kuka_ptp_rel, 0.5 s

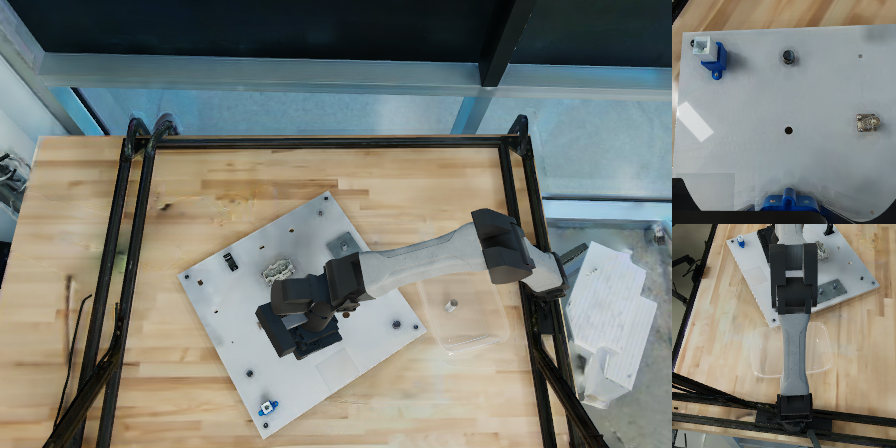R joints 9 127 107 -45 -14 -18, 482 106 60, 36 30 -89, 52 -85 -8, 54. Camera 451 300 1072, -1 -39 -92, -100 0 1

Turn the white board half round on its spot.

PTP_REL {A1 -0.08, A2 -0.18, A3 -0.39, A4 0.25, A5 0.00, A6 -0.05}
GRIP(13.2)
